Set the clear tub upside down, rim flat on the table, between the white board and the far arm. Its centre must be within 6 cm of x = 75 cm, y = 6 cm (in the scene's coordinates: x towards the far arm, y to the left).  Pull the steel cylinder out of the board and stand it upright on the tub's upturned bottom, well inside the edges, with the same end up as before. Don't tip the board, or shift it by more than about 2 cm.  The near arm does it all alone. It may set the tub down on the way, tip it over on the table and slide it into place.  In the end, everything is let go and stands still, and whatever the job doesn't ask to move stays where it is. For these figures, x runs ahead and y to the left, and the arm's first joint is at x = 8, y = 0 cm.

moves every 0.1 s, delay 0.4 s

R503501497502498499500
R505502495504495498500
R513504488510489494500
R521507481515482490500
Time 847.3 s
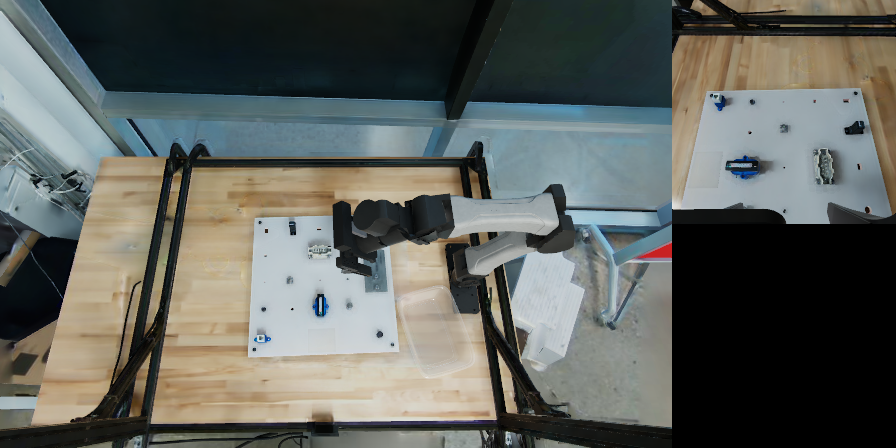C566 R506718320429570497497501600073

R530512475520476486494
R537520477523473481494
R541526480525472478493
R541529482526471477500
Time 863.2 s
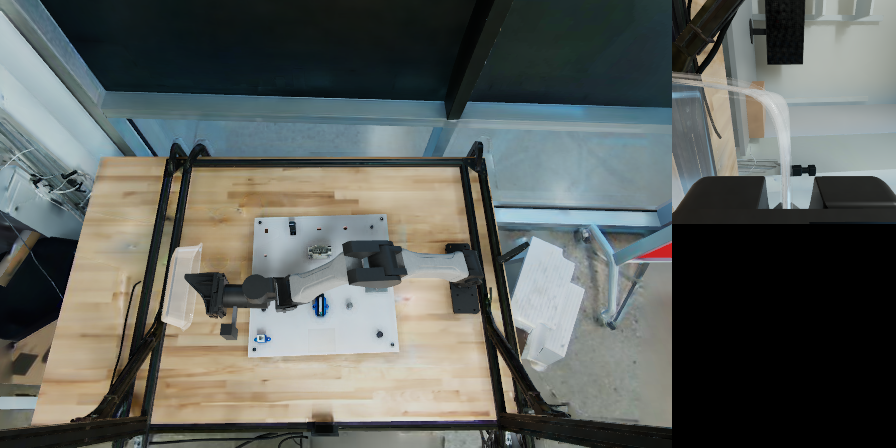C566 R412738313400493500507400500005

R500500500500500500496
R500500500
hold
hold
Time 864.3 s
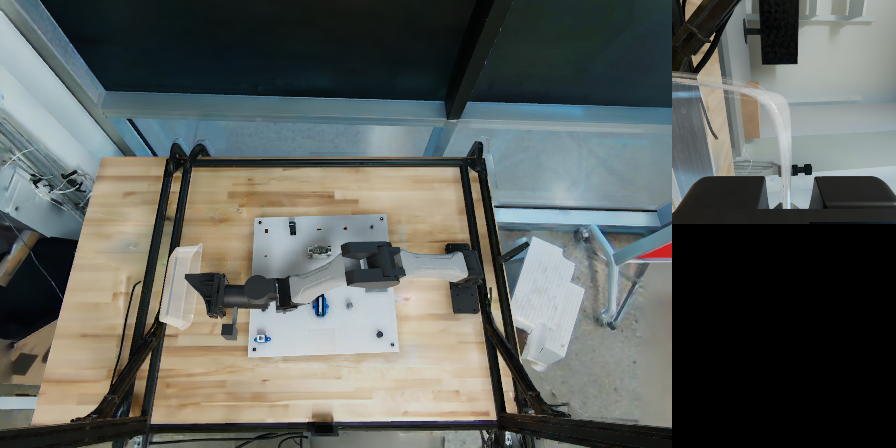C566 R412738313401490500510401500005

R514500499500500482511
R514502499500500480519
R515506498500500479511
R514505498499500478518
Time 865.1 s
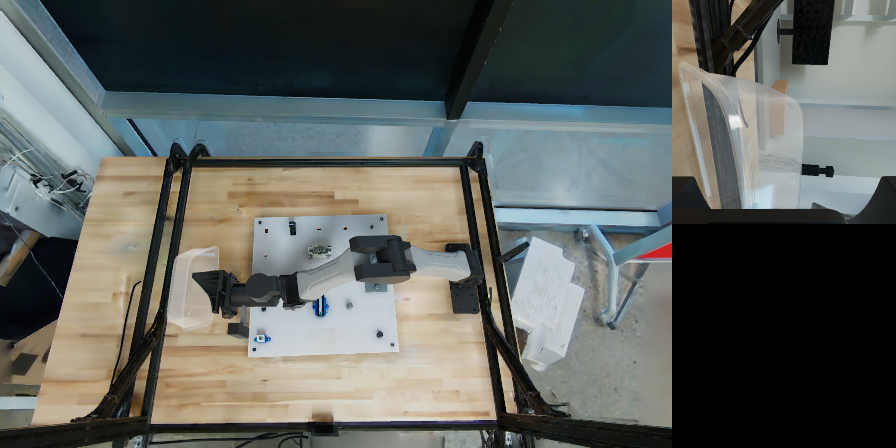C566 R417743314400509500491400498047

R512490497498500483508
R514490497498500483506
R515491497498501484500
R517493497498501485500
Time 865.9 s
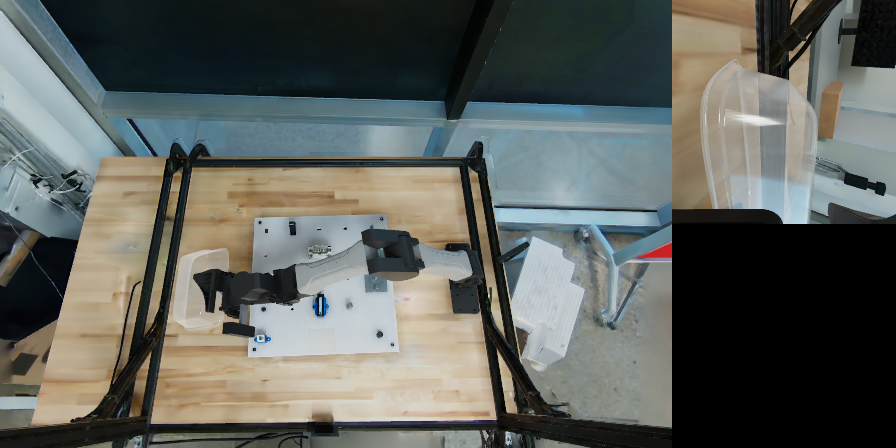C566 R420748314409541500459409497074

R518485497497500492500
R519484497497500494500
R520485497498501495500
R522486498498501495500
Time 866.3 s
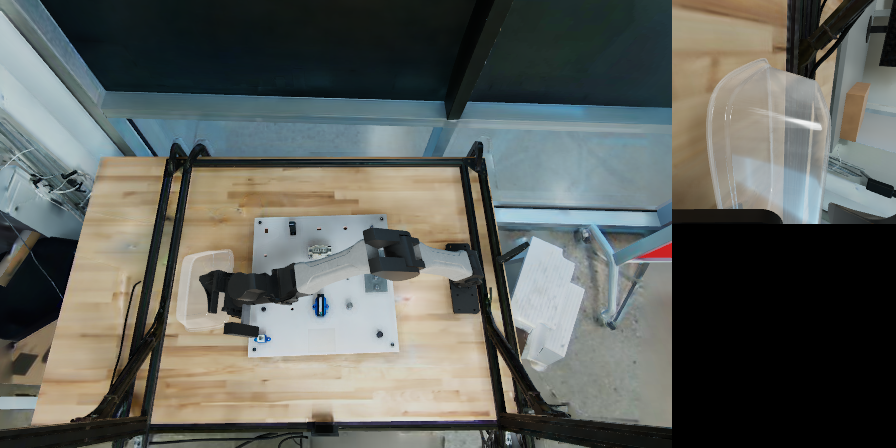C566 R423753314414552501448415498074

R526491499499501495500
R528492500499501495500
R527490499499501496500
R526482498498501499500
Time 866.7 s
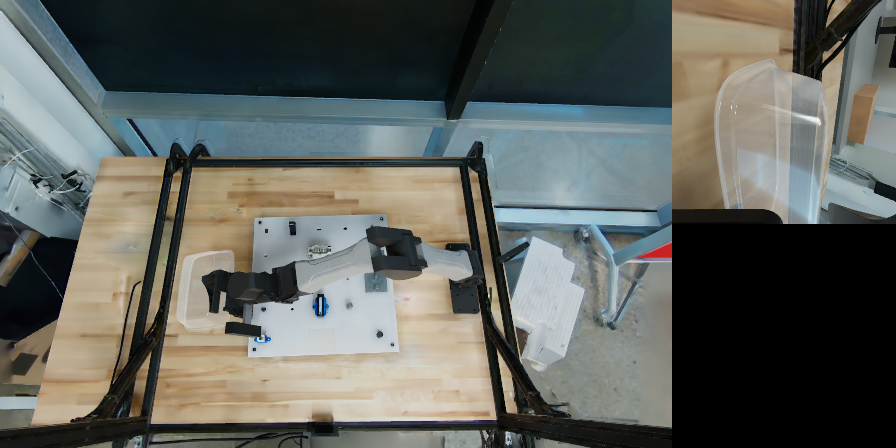C566 R425752314416555500445416498074

R525475497
R527469497
R527466496498501502500
R527479495498501500500
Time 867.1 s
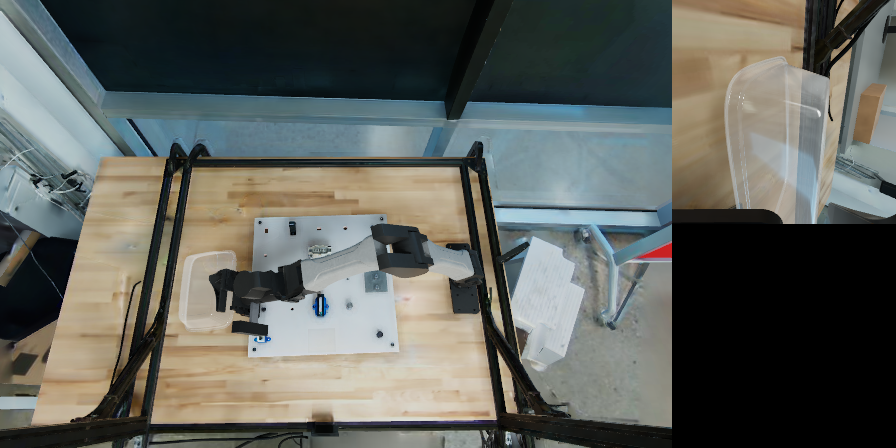C566 R430753315418558501442418498074

R525493494499501498500
R520501494499501497500
R517502493
R514496493
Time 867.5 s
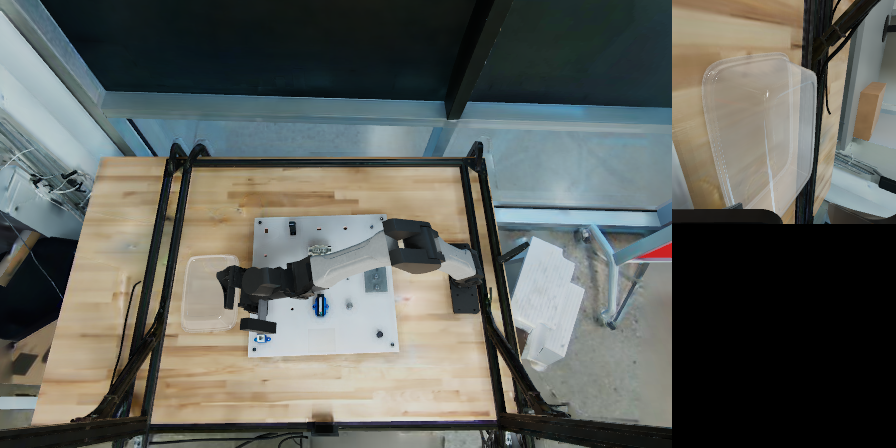C566 R436748316418558501442418499074

R513494493
R512494493
R512494493
R510493494
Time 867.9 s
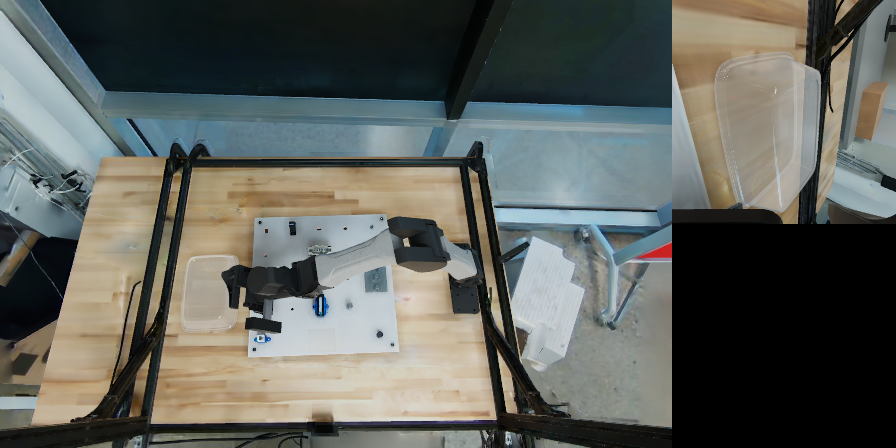C566 R438749316419559500441419499074

R507492497
R504495501
R503501504
R503506504
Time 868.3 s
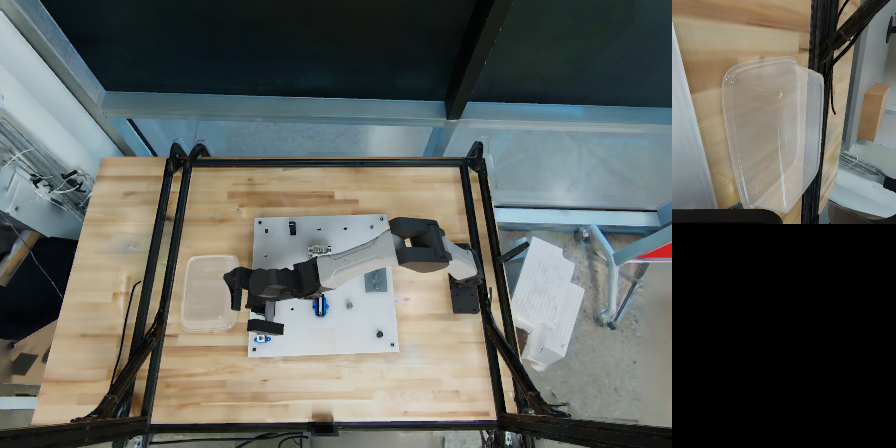C566 R440749314419559499441419500074

R503508503
R503507503
R502506502
R501504502
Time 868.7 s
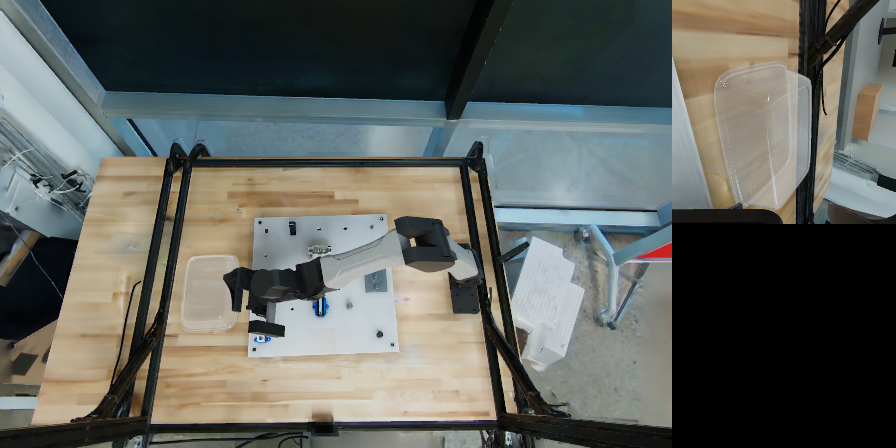C566 R440745313418557499442418501074

R500502501
R499502501
R499502501
hold
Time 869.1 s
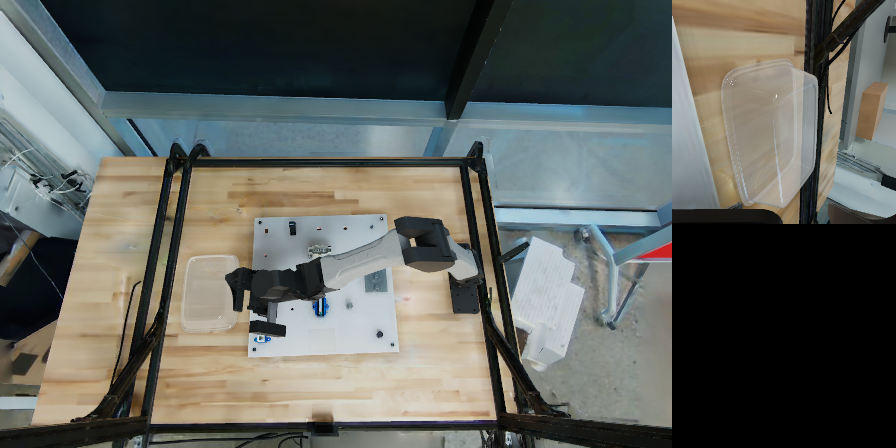C566 R441747313419559500441419500074

R499501501
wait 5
R503491499498501502500
R507480498495503504500
R518475497488507504500
R526467496481511505500
R534464493474515506500
R539467489470517506500
R544480486468518505500
R545490484466519504500
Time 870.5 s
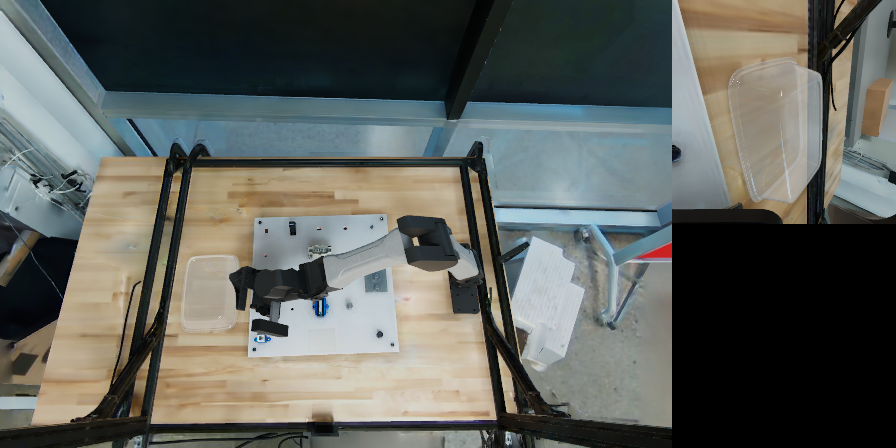C566 R445747314420560500440420507074

R544495485465520504494
R541493485464520505494
R540488485463520507493
R539484484463520508500
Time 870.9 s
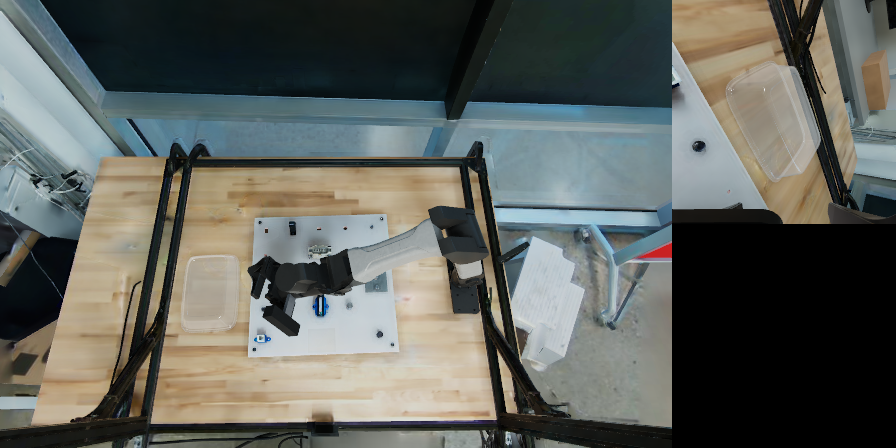C566 R458740313418557499446424536074

R541484483463520509490
R542485482463520509500
R547490482464519508489
R549493482464518508500
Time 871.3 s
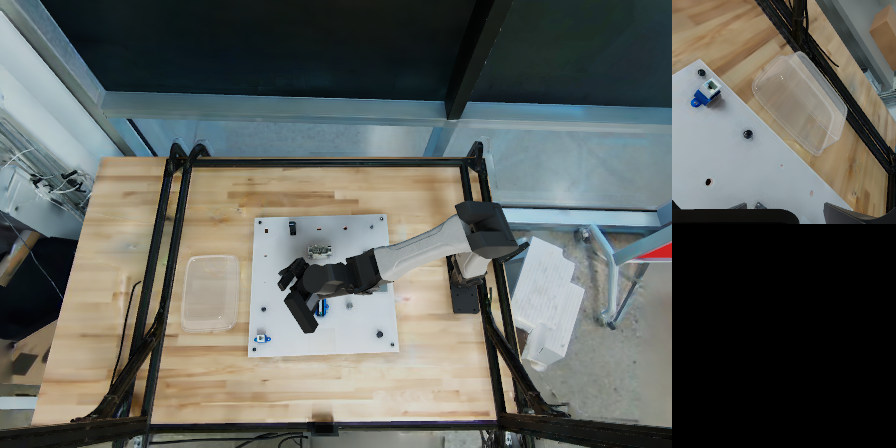C566 R475742310419559498456441567064

R552501483466516508489
R552508483467515508500
R550515486473513508494
R546517488478511508500
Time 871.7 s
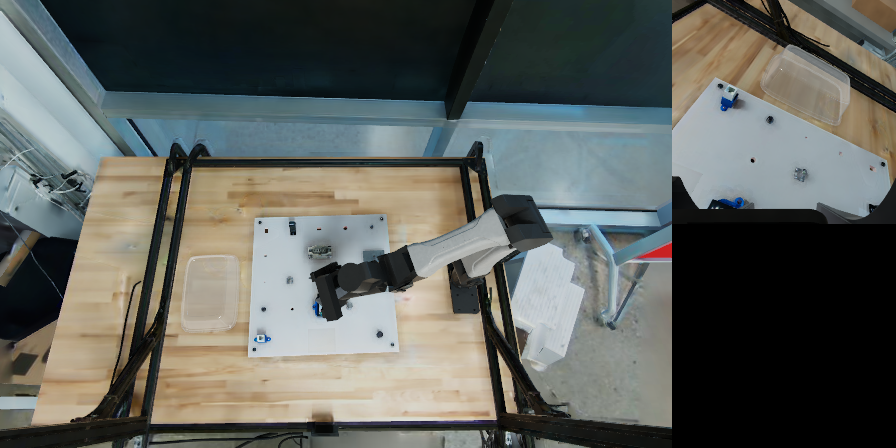C566 R492742307416555496473465589049

R531510491484508508500
R518503494488506508500
R503494496491505508500
R496490495493503508500
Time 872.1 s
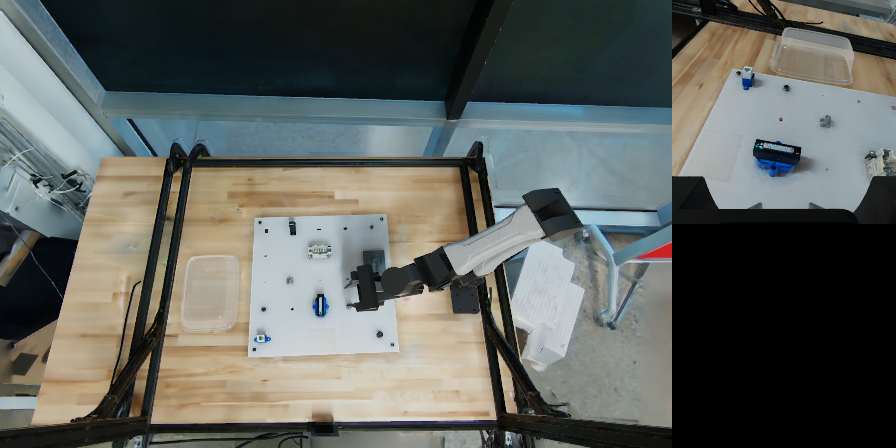C566 R512749303415551494486488598040

R494489495495502507500
R494489494495501506500
R495491494496500505500
R496492494496500505500
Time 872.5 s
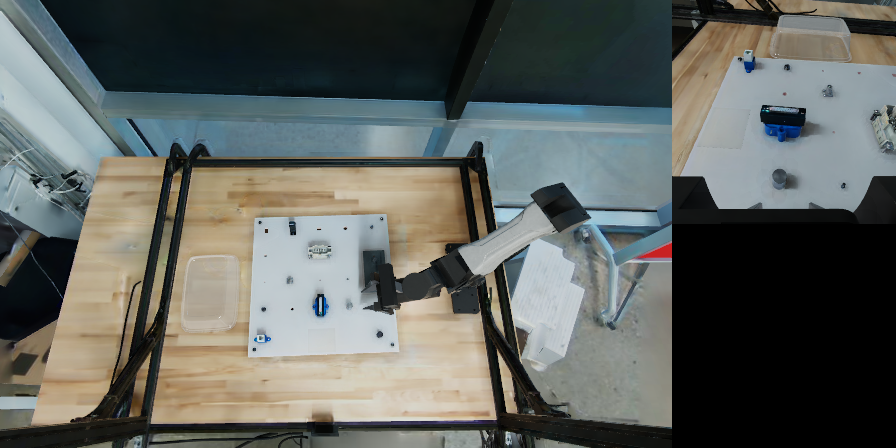C566 R521754303413549494491496600040

R496493495497500504500
R498495497498500503500
R498497499
hold
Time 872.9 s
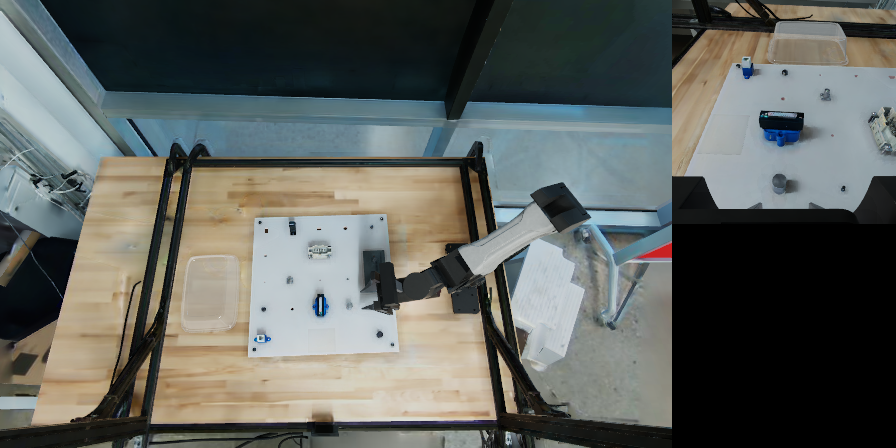C566 R520753303412547495493498600040

hold
hold
R501502500
R501502500
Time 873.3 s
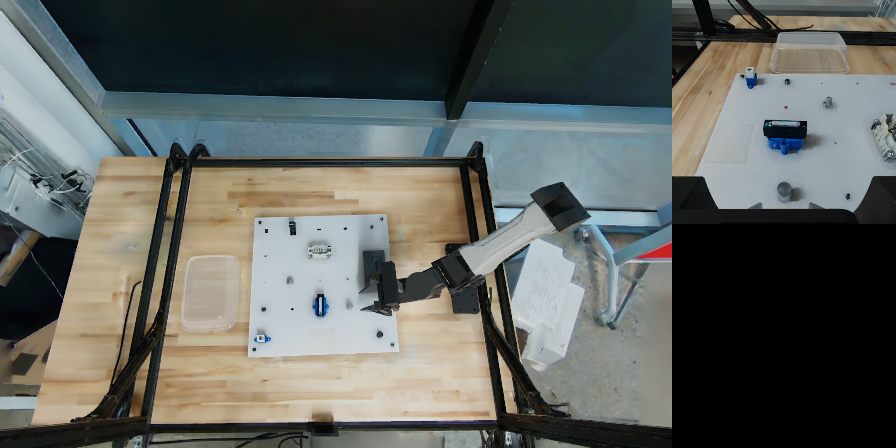C566 R519751301410543494493500600040

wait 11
R494505499
R486508498
R478515497500500500494
R471515496499499503494
R472510496497499506495
R475505495496498508500
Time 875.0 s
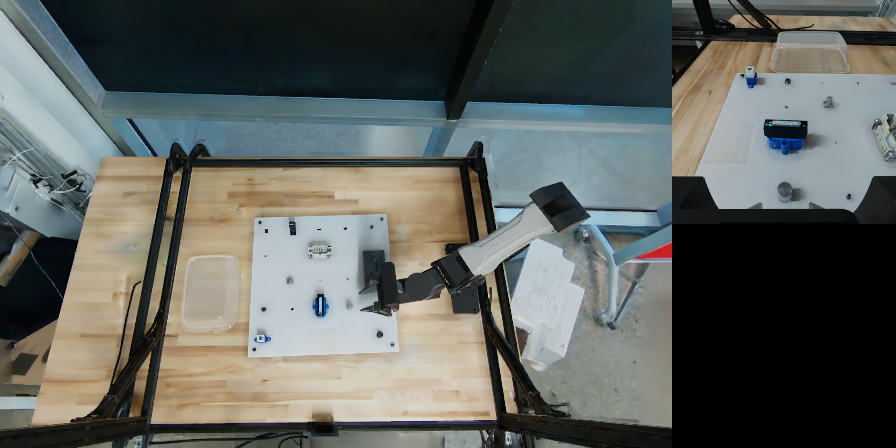C566 R519753301411545494493499600040

R481494494496498509500
R488494497497498506500
R493494498498498504500
R494494499499498503500
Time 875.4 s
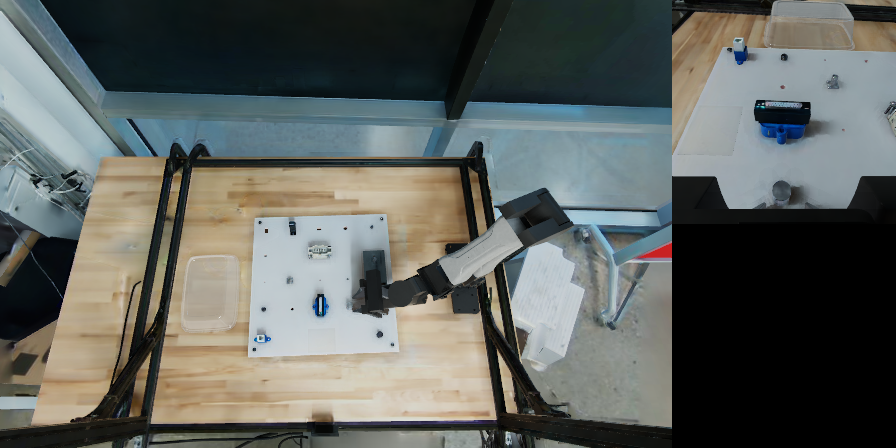C566 R514763302413550497495497600033

R495495500499498502500
R495496500
R496497500
R497497499
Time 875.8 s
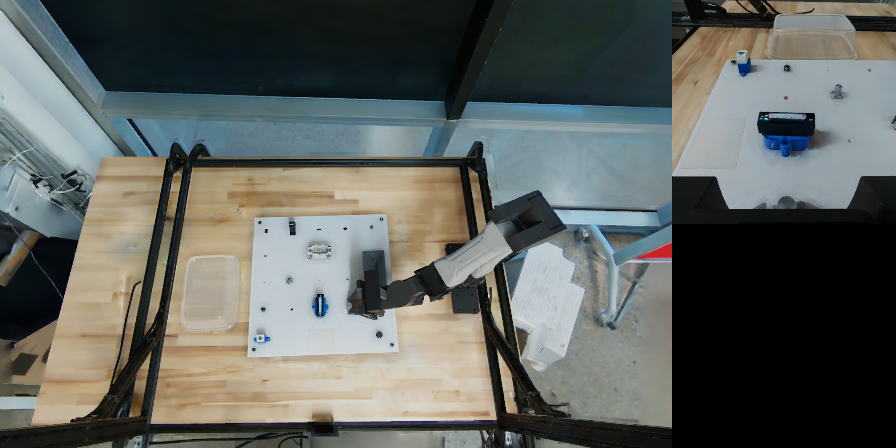C566 R512762301411546495495499600033

R498498498
hold
hold
hold
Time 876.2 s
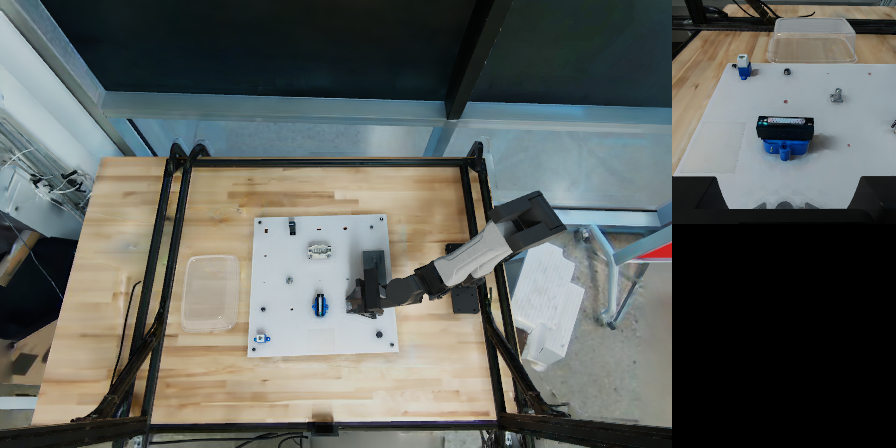C566 R511762301411544494494500600033

R499499500500500501467
R499499500500500501467
R499499500500500500481
R500499500500500500487
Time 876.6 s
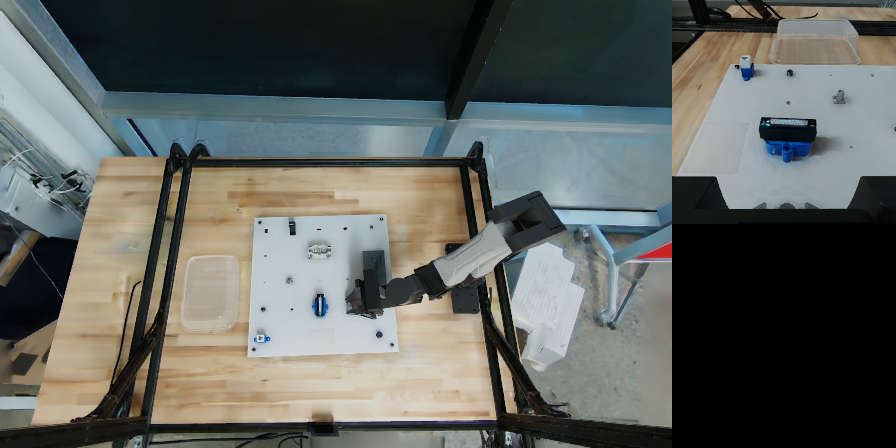C566 R511762300411544493493500600033

R500499500500500500487
R500499500500500500487
R501495500
R501490501500500499490
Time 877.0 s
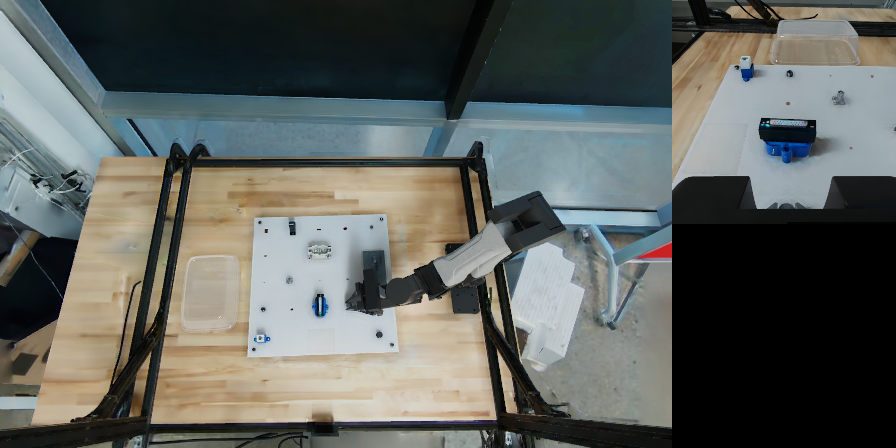C566 R510762300410544493493500600013

R501483501
R501477501
R501474501
R501473501
R500466501
R499460500
R485452501
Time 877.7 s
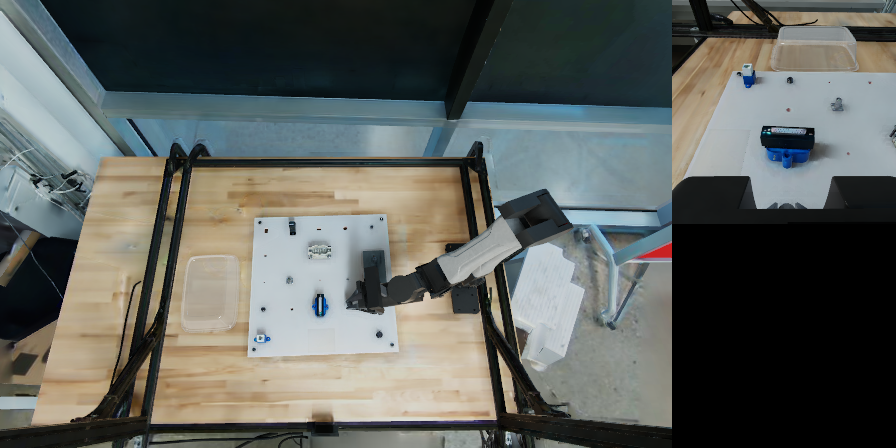C566 R511757300410543493492500600013

R473448501
R452460507
R437477509502500497490
R429498512503499495490
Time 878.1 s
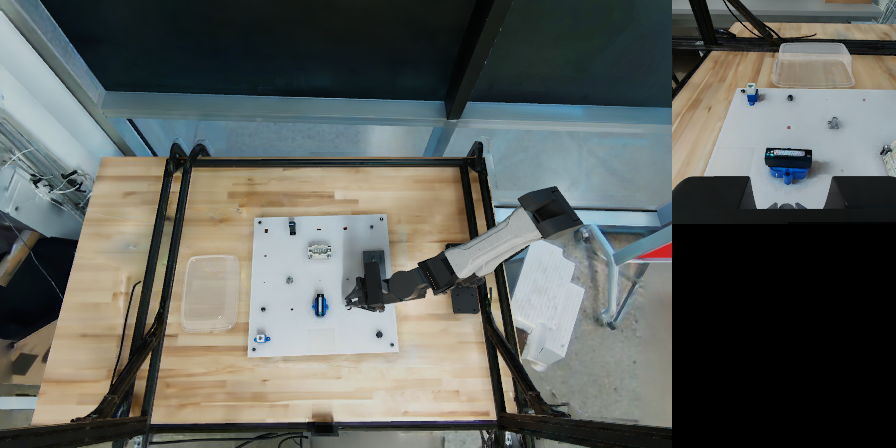C566 R509746300410543493492501600013

R426505510502497496490
R422498506501496499490
R418489505499496502490
R417485504499496504490
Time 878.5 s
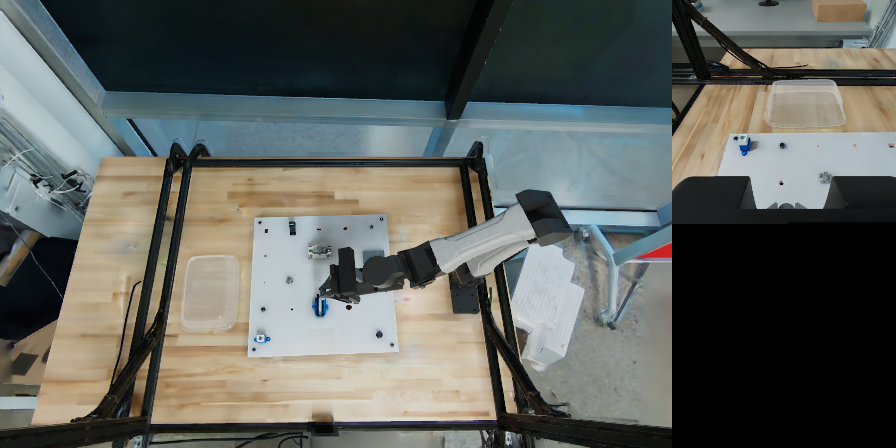C566 R491733303409542496496501600013

R420488505499497503490
R425495505
R429501505501497498490
R435510504501498497490
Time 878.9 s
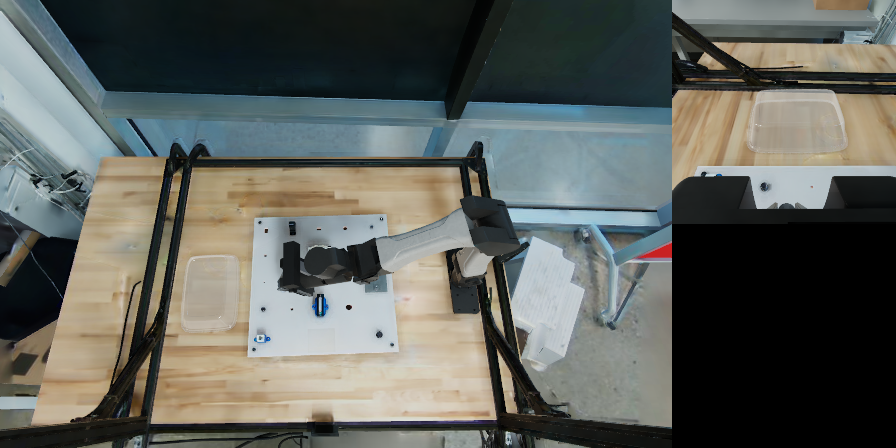C566 R465736307411546496496500600013

R441517504501498496490
R455524503501499495490
R464527502501499494490
R477525502500499494490
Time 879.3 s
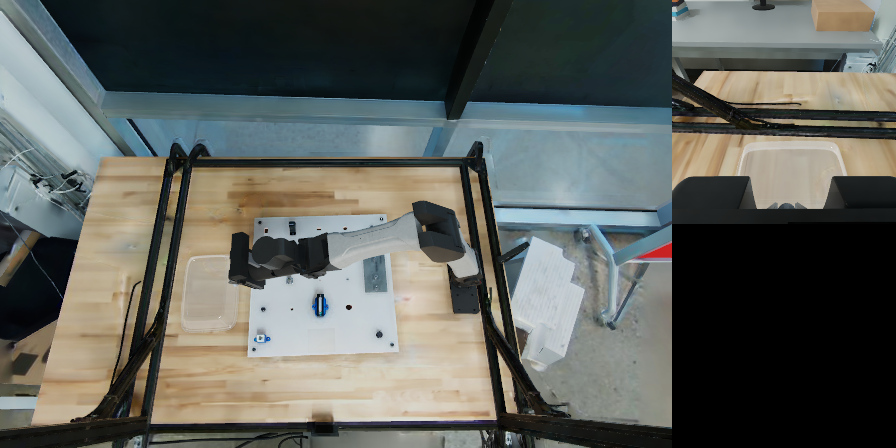C566 R437733310409540495494501600013

R483519501500499495490
R493512501500499495490
R498506501500499496490
R502503500500500497490
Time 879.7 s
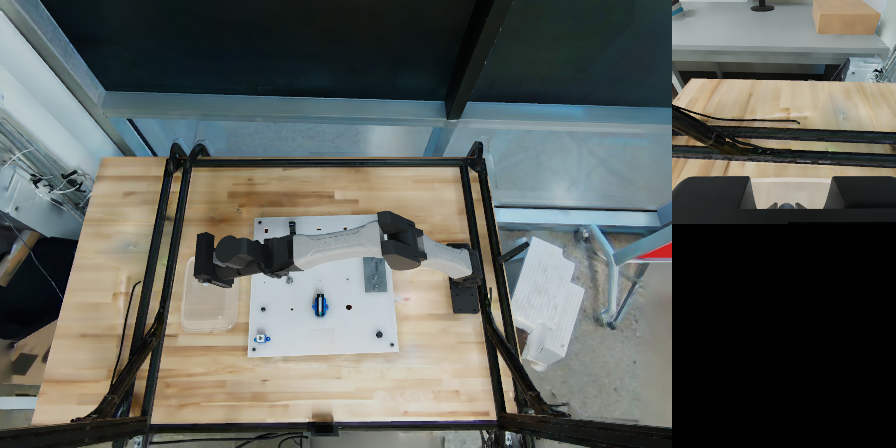C566 R420738311409541494494500600013

R502502500
R501502500
R501503500
hold
